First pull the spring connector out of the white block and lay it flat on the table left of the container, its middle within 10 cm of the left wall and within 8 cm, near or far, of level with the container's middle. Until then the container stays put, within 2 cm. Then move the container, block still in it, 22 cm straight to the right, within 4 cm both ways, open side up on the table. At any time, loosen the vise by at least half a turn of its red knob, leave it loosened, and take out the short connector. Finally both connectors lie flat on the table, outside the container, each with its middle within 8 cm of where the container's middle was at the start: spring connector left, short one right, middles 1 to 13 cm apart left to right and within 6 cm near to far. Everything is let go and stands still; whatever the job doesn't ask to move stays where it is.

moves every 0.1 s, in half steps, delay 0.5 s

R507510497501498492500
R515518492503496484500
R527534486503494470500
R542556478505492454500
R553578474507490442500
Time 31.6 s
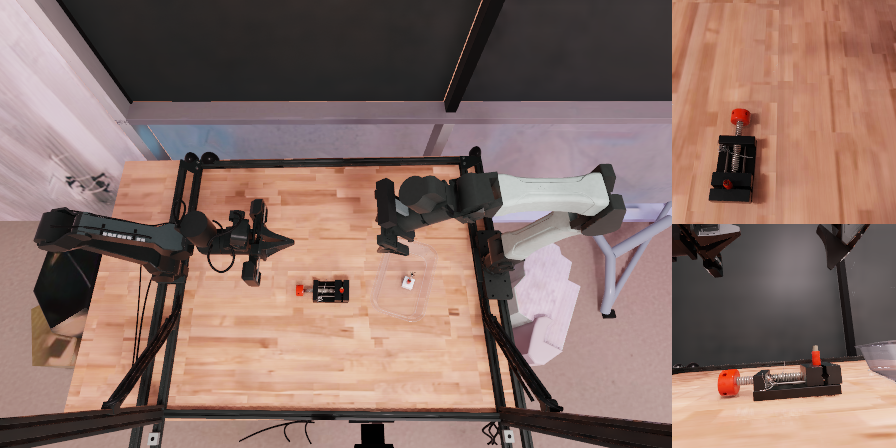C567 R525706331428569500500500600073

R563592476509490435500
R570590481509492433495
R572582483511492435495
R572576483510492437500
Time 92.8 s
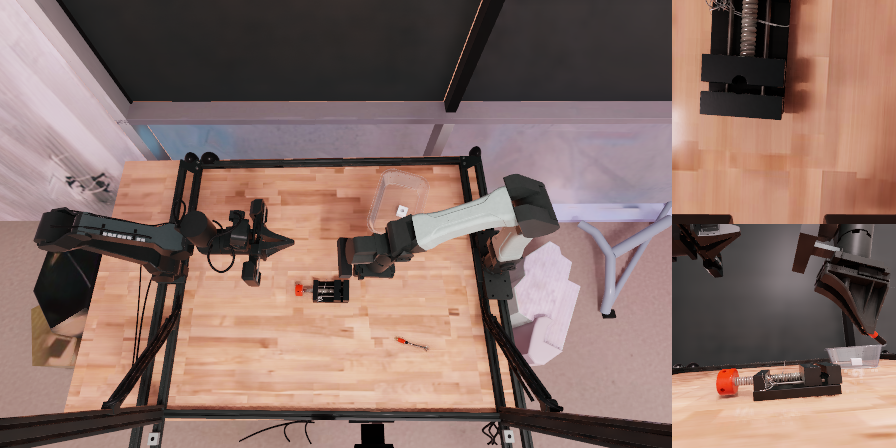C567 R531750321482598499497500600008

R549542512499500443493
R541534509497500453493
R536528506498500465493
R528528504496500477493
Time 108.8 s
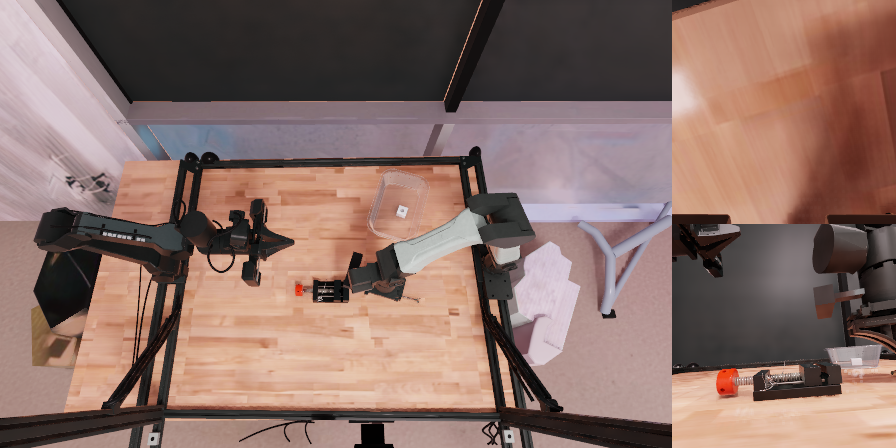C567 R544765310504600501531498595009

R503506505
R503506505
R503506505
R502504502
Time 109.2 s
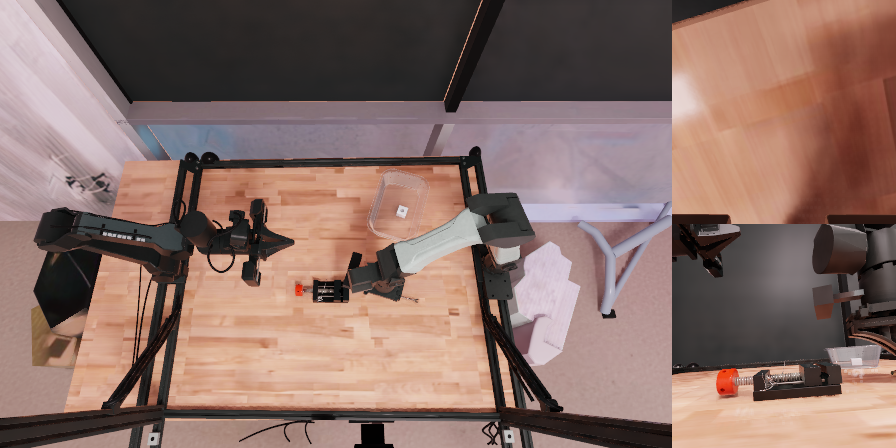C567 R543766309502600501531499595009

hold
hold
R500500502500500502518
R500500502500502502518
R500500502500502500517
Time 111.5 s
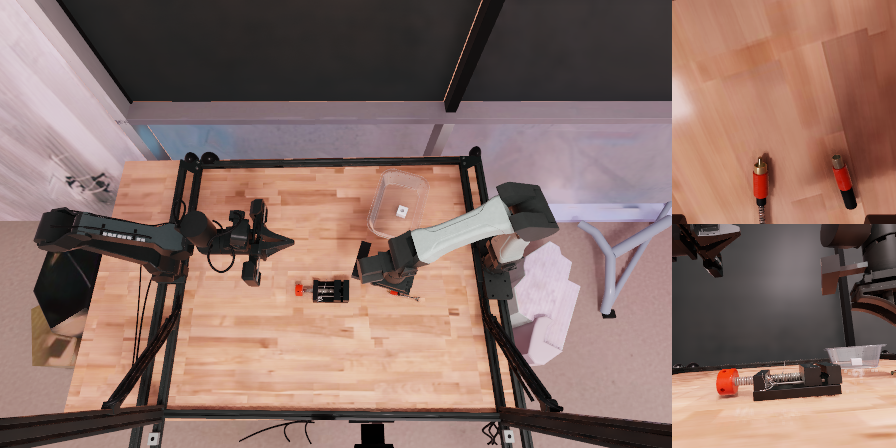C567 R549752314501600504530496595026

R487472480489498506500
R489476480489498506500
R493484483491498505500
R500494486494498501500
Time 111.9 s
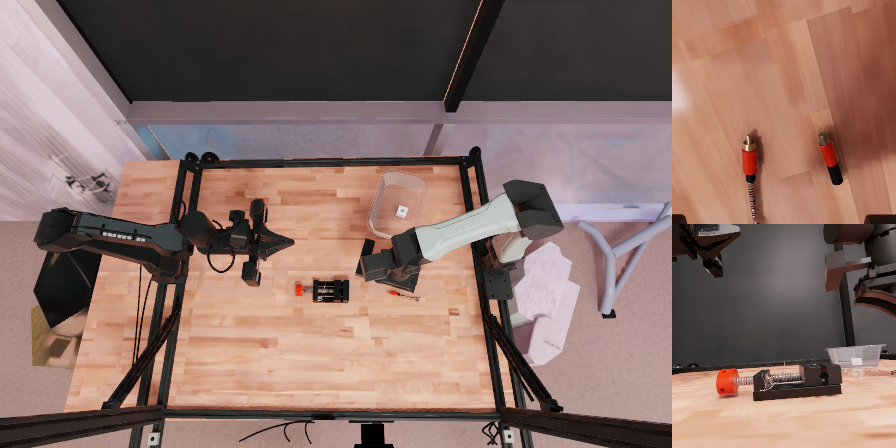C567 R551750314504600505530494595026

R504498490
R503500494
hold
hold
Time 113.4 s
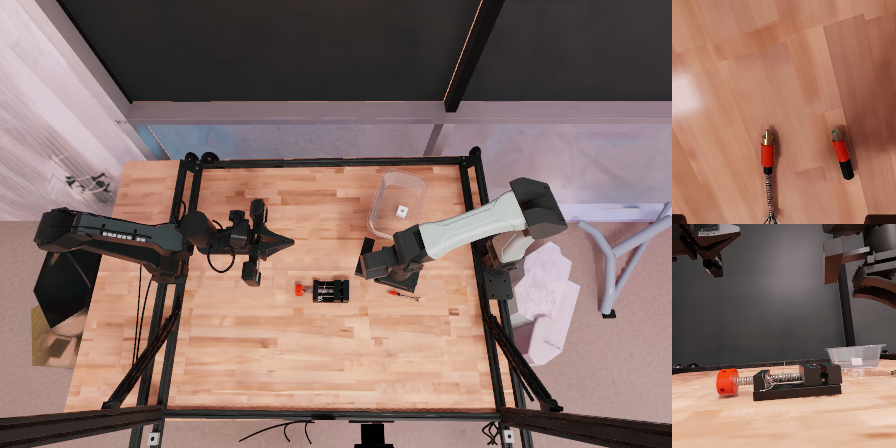C567 R549747312501600500530499595026

done
